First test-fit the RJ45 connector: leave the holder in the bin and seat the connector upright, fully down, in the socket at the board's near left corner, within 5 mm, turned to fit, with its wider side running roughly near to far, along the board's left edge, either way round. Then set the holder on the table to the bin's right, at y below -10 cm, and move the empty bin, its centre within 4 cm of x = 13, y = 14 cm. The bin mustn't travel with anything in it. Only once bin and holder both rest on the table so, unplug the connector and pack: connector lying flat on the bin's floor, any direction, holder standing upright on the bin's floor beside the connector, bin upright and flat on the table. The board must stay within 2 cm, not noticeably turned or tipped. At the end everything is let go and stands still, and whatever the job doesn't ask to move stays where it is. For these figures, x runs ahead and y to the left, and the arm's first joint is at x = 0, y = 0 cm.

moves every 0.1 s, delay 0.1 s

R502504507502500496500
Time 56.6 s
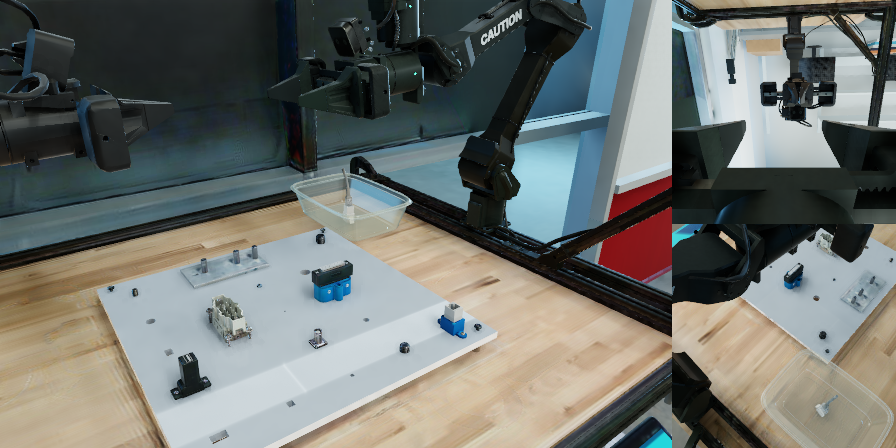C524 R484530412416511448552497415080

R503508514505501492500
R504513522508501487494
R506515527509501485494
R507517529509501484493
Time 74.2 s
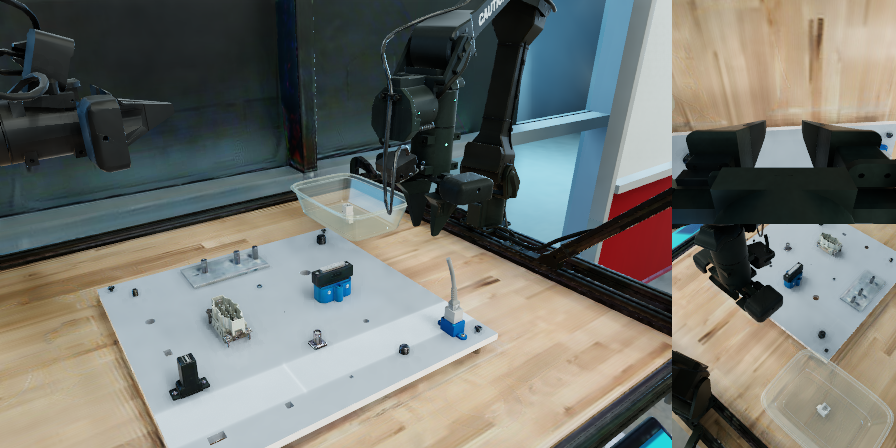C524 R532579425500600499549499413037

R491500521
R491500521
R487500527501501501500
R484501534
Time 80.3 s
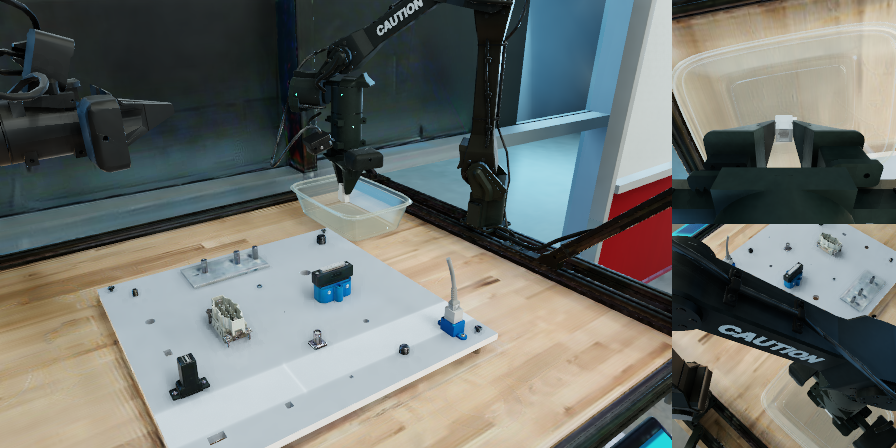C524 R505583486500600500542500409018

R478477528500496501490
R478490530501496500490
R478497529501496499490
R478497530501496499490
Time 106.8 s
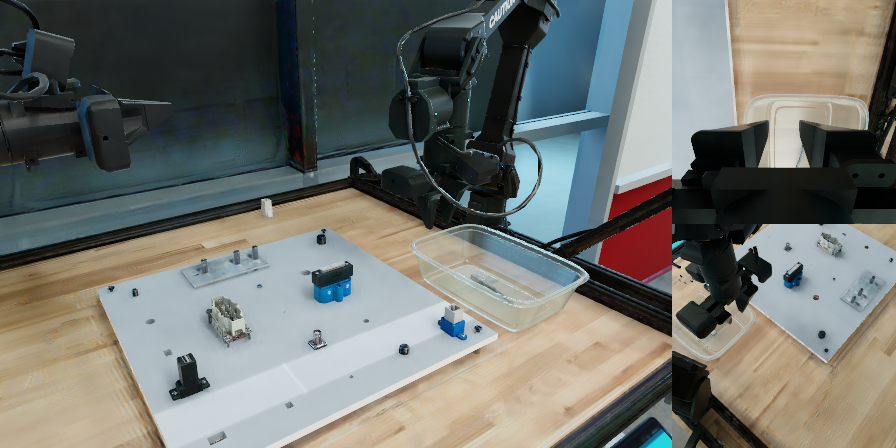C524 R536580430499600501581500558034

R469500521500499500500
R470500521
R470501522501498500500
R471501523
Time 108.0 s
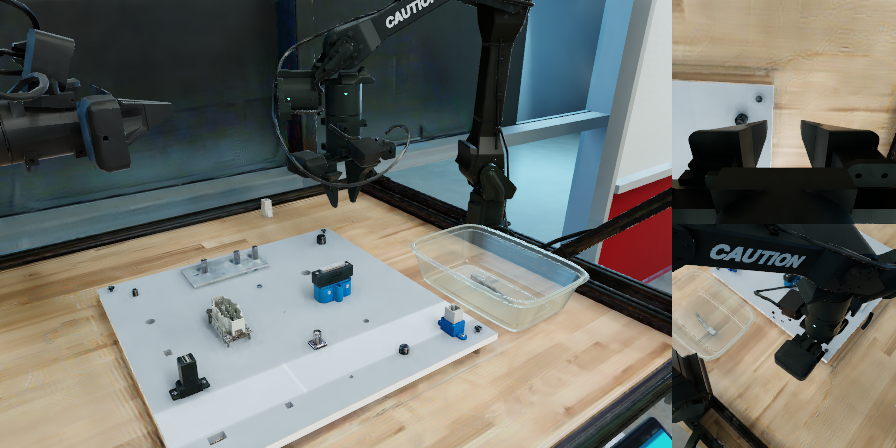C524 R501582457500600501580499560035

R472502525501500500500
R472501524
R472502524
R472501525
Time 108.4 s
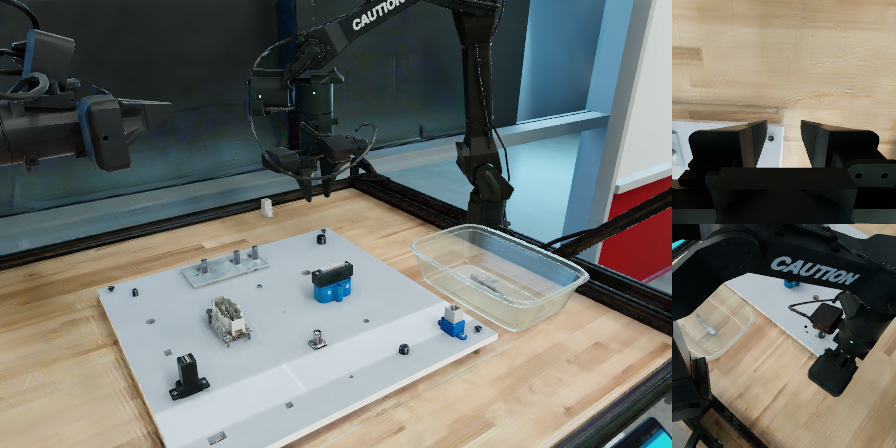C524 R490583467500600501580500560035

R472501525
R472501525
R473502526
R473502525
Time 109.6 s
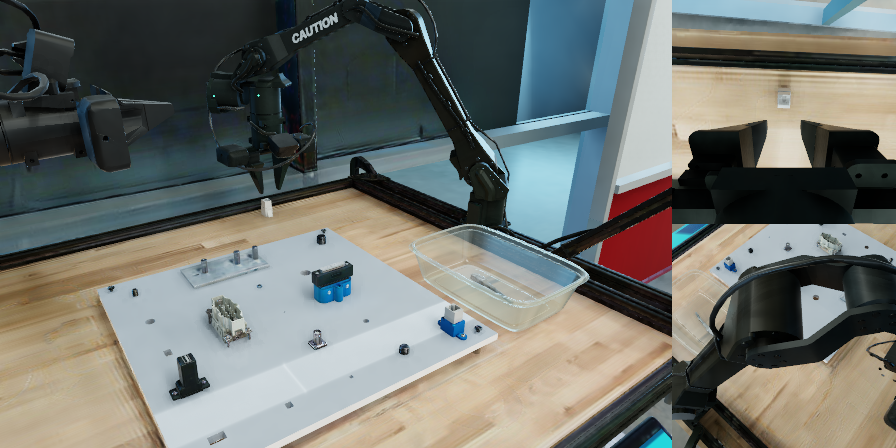C524 R468588489499600501580500559035

R497502505
R497503505
R497502505
R497502505
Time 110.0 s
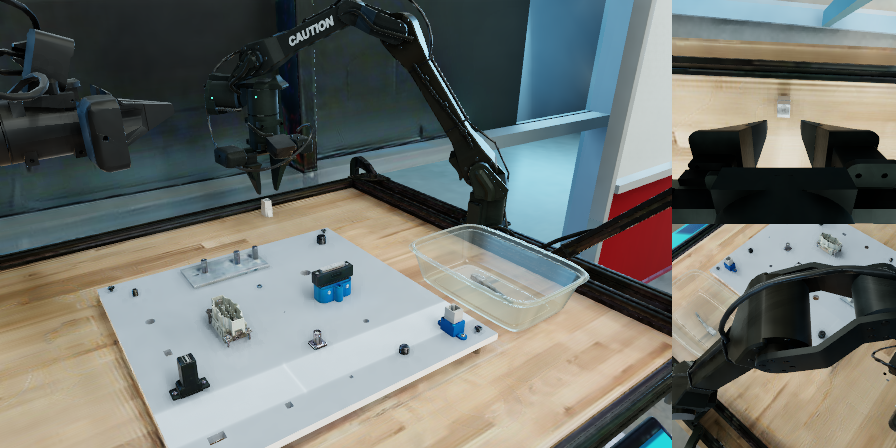C524 R467589491500600501580500559035

R498502505
R498502505
R498501502
R499501500
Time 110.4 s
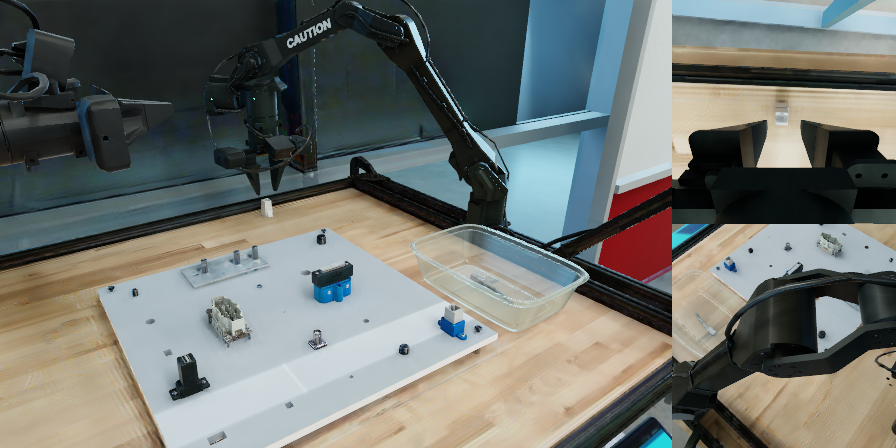C524 R466590493500600501580500559035

hold
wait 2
R501506501
R500511501
R500512501
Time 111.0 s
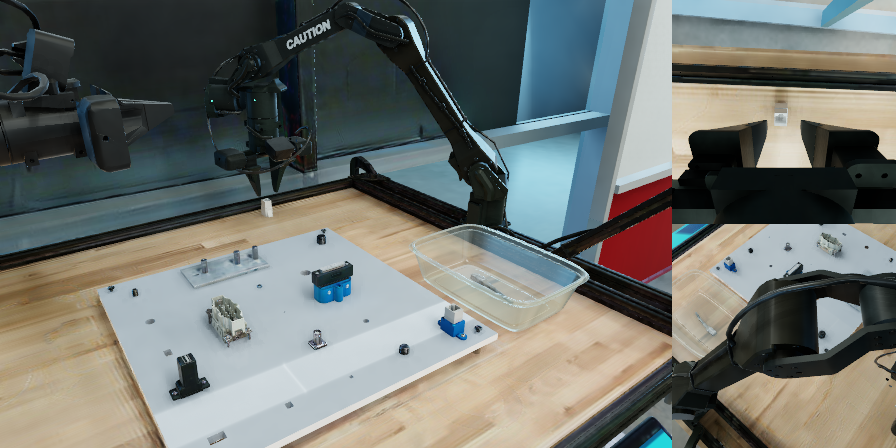C524 R466592492500600501580499559035

R499509500
R499507500500500500495
R500506500500500500495
R500506500
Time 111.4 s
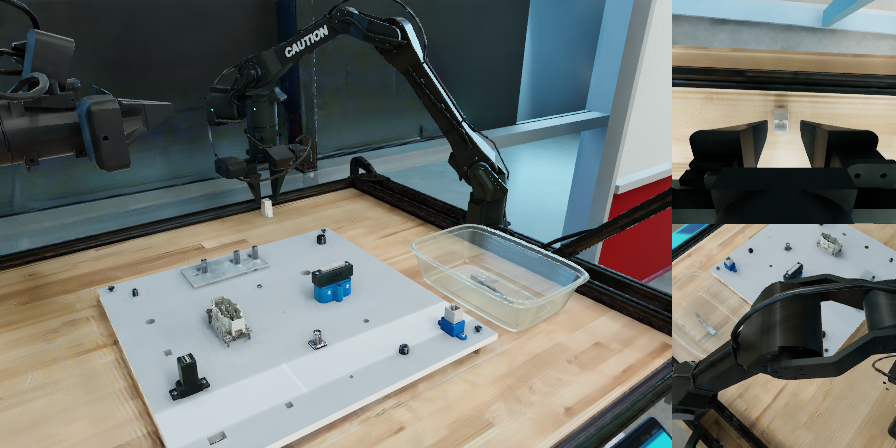C524 R466595493500600501580499559031

R500506500
R500506500
R499504500
R500503500500500500469
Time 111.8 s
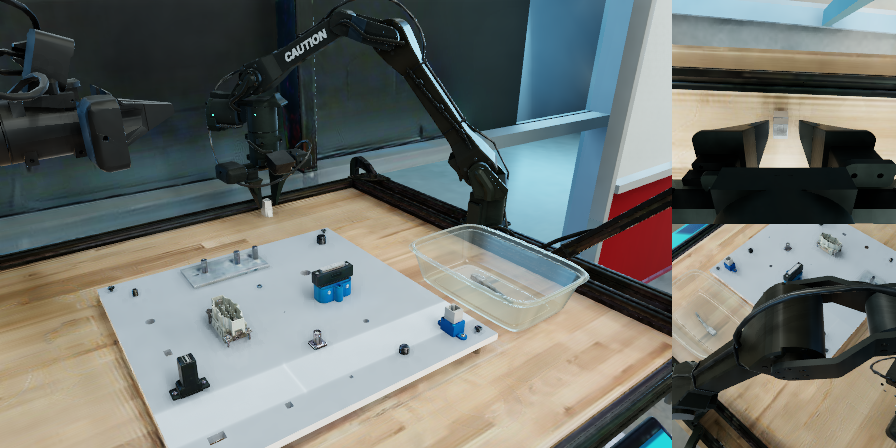C524 R466597493500600501580499559031

R500501500500500500469
R500501500500500500482
R500500500500500500485
R500500500500500500485
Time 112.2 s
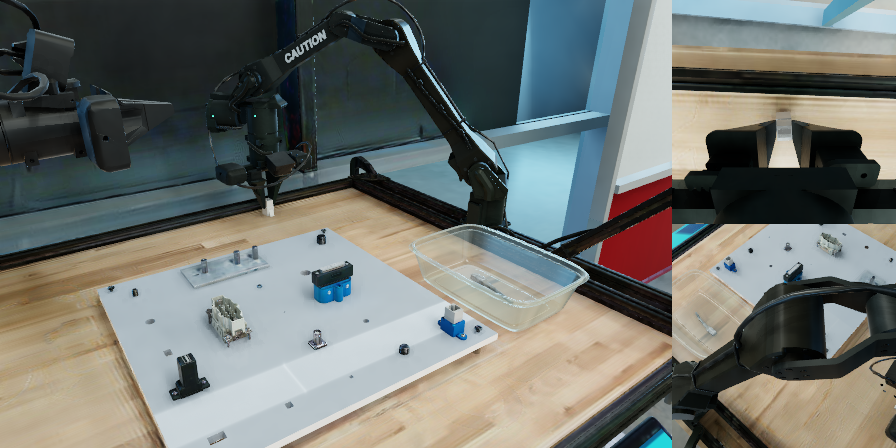C524 R466597493500600501580499559015

R500500500500500500485
R502492496
R503485493
R510475484
R517469476
R523477474
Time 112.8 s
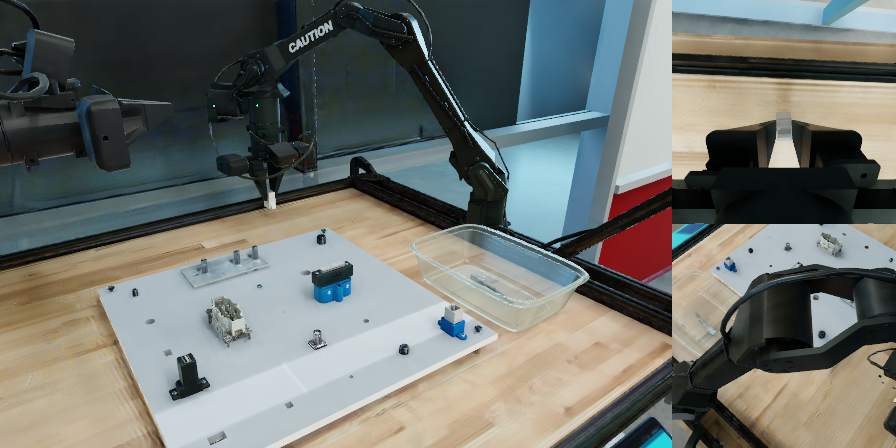C524 R469589487500600501580500560015

R526487475499501500490
R529493477
R517495486
R517496485
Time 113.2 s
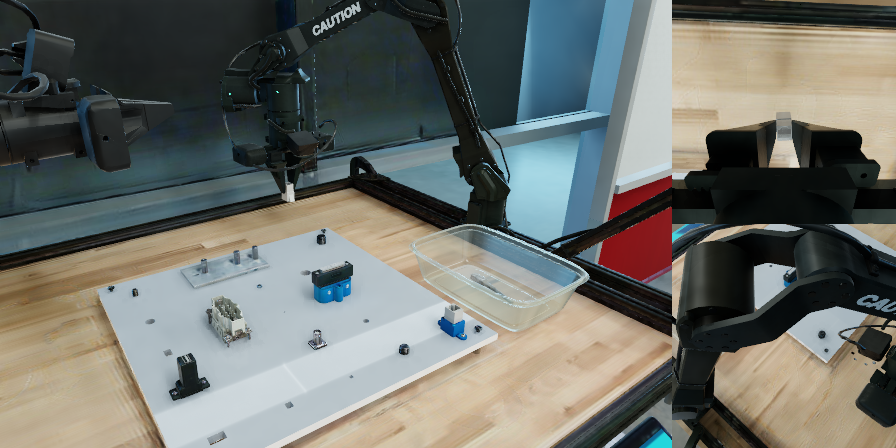C524 R479584478501600500581499559015

R523496481500501500490
R528496476
R518497484
R518497485500501501490
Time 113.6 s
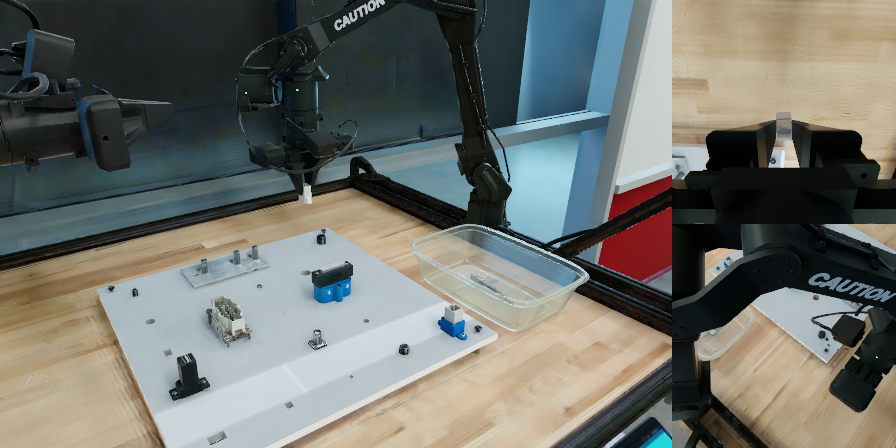C524 R488583471501600501581499558015

R523497480
R528497476500501500490
R518497485
R519497485
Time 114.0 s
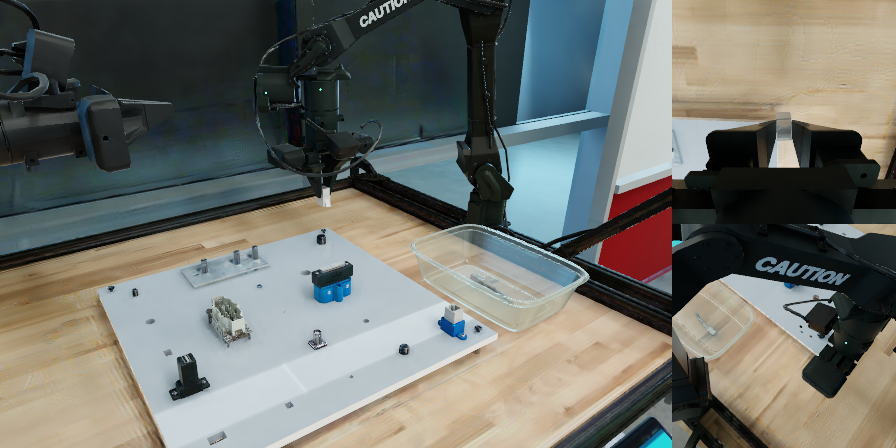C524 R497581463500600501582499557015

R523496481499501500490
R529497476
R519498485
R518498485500501500490
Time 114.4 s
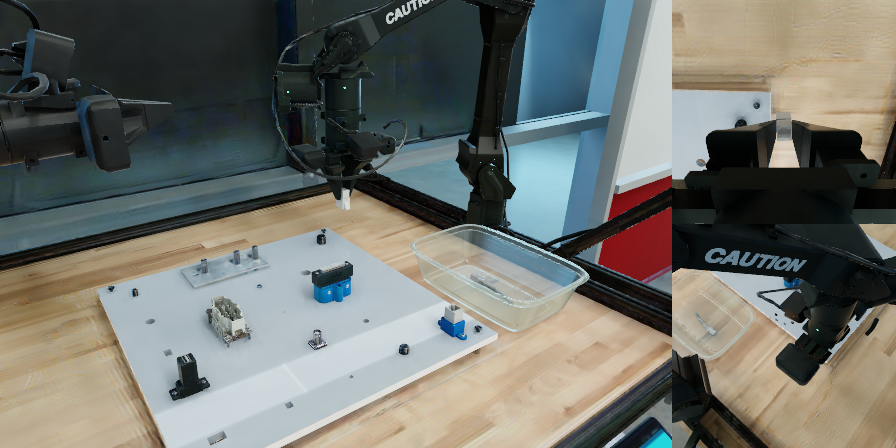C524 R506580456500600501583499556015

R523497481
R529497476
R519498485
R518498484500501500490
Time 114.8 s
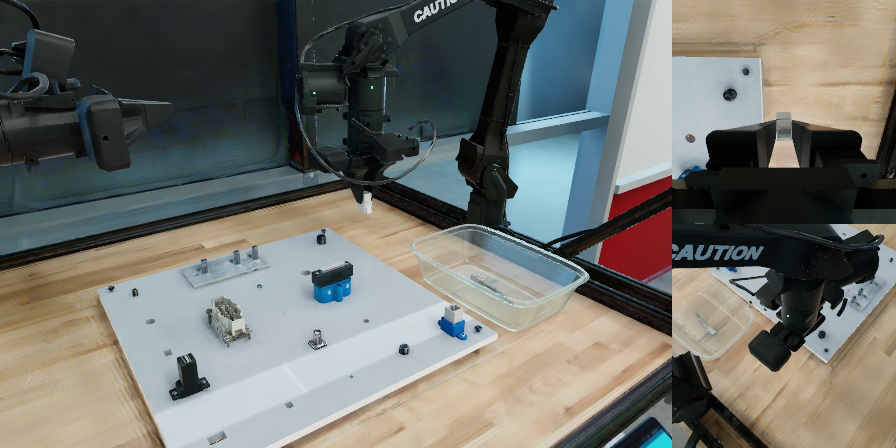C524 R515578449500600501583499556015

R523497479
R528498475
R518498485
R517499483
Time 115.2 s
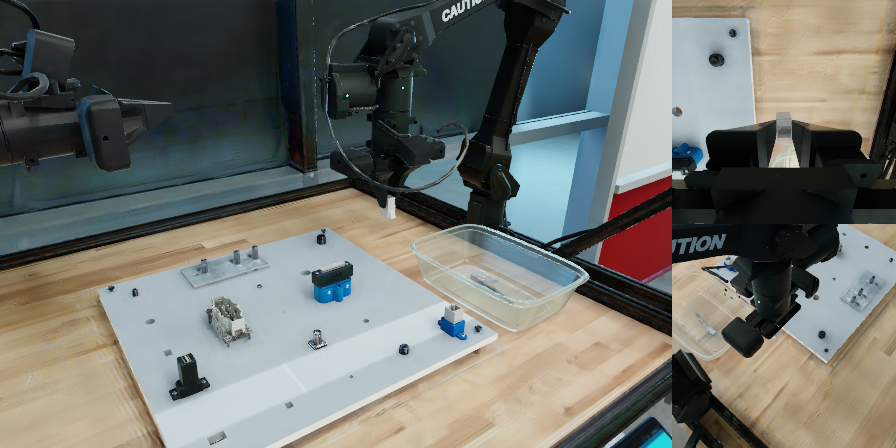C524 R523577441500600501583500555015

R521499478499501500490
R527499474
R517499484
R517500483
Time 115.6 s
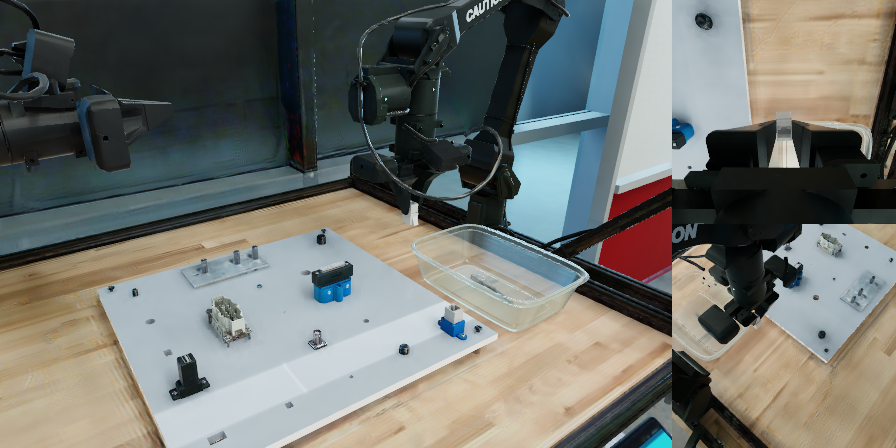C524 R531577433499600501584500554015

R521500477
R526500473
R516500483
R515502482
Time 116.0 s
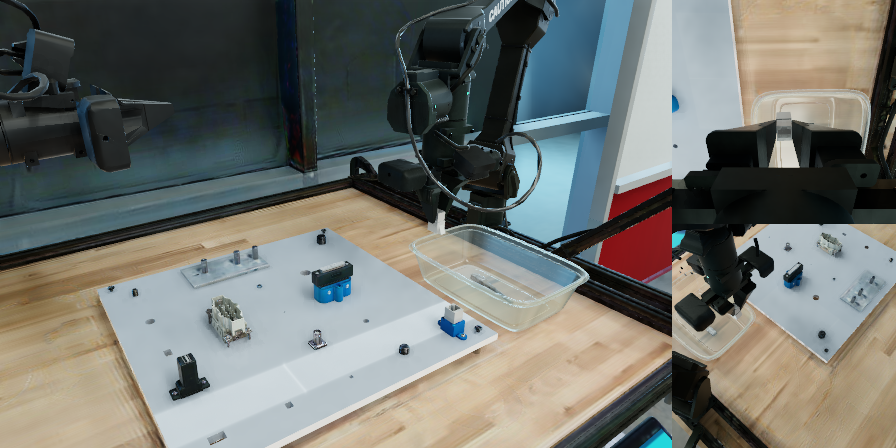C524 R539577425499600501584500554015

R520504478499500499490
R525504472
R518516479
R511525486
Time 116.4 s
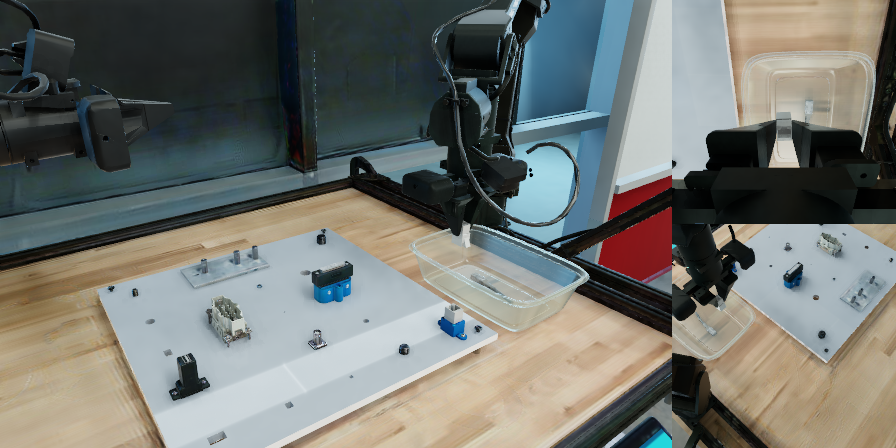C524 R547580416499600501584500555015

R506526492
R504521495
R502518498
R501515499
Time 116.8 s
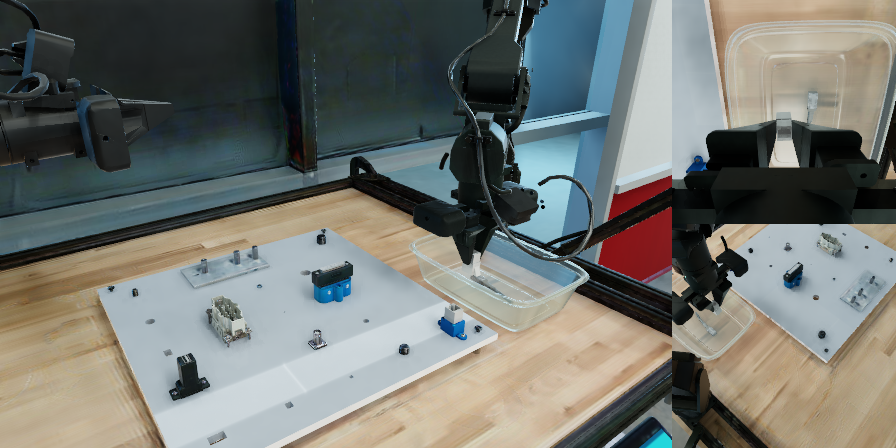C524 R549590414499600501584500555015

R500512499
R500510499
R500507499
R500506500
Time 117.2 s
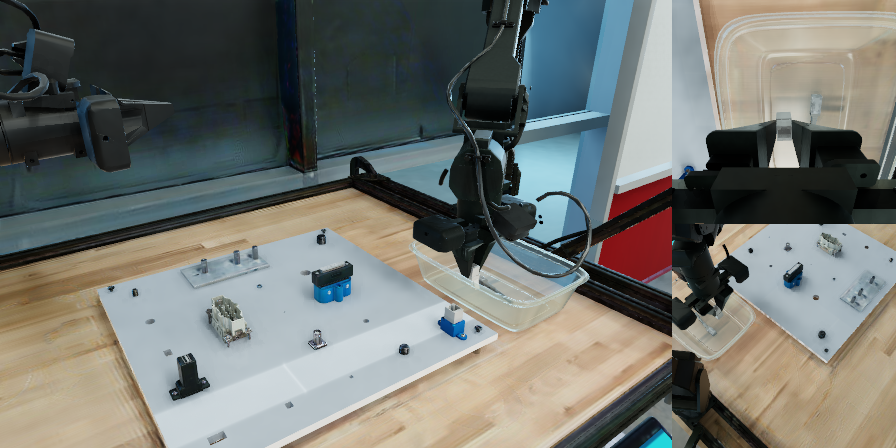C524 R549594414499600501584500555015

R500506500
R500507500
R500506499
R500504500
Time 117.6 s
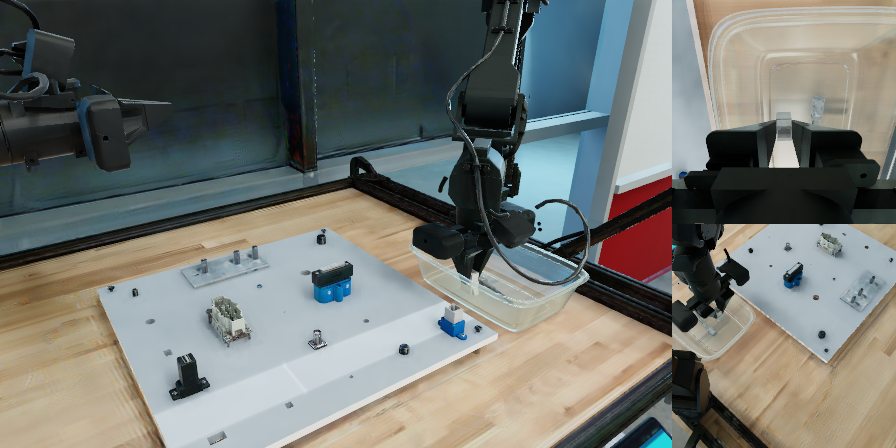C524 R549596414499600501584500555015

R500502500500500500515
R500501500500500500515
R500501500500500500513
hold
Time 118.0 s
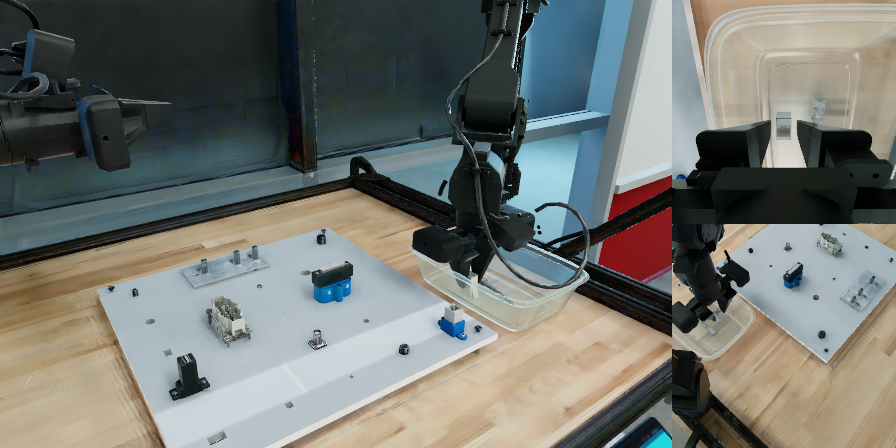C524 R549597414499600501584500555028

hold
hold
R500493500
R500486500
R500473499
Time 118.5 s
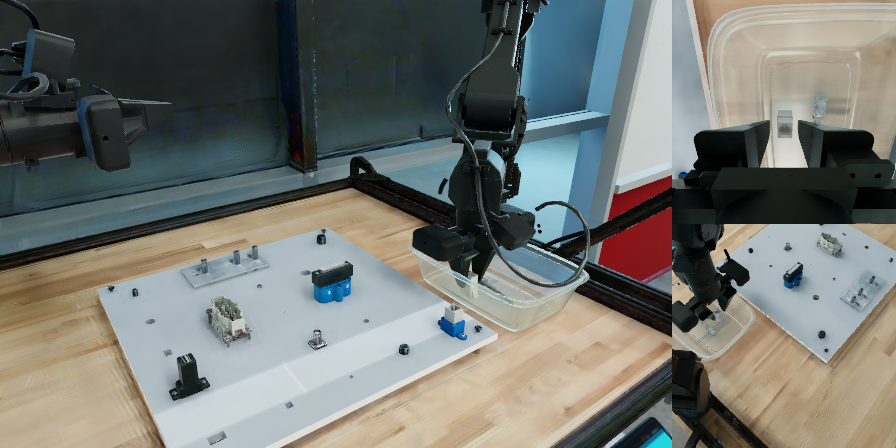C524 R549594413499600501584501555029

R500465500
R494461502499500500512
R489461505500500500512
R484465507500500501523
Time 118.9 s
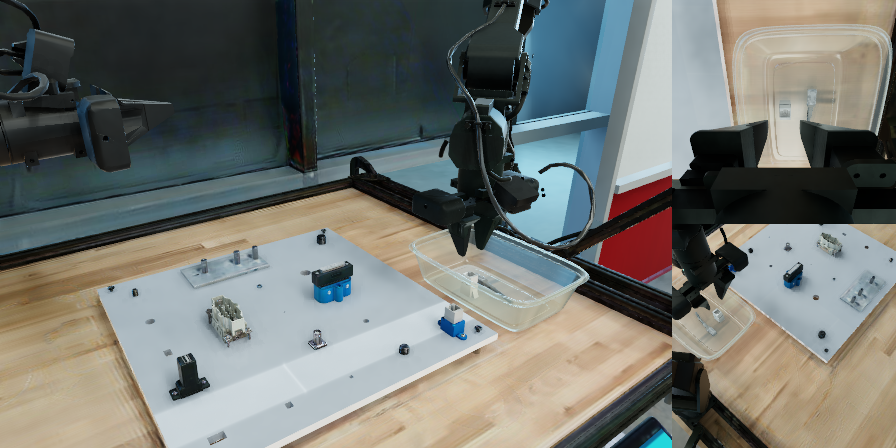C524 R546580414499600501584501554039

R483468508500500501517
R485477507500500500518
R489484505500500500509
R494492502500500500505
